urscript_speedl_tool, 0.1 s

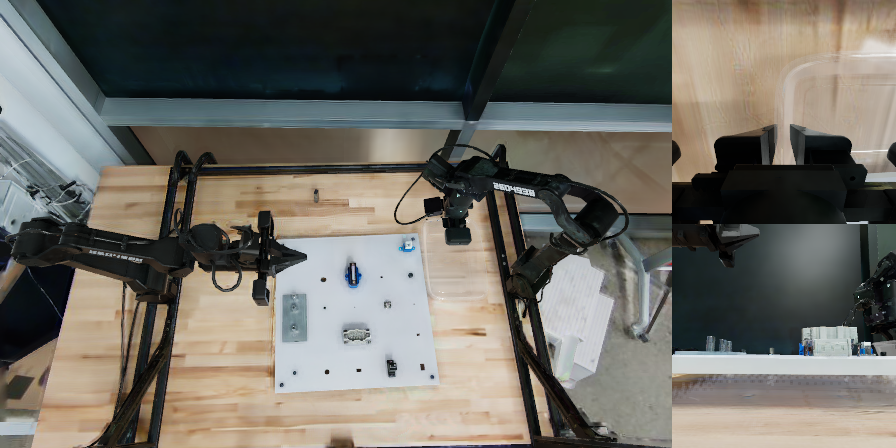R 305 1017 467, 2 100 -3, 0 -3 -100, 12. Camera 1059, 0 91 42, 100 0 0

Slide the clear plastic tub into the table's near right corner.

speedl(in_tool([0.037, -0.175, -0.006, 0.00, 0.00, 0.00]), a=5)
rq_move(255)
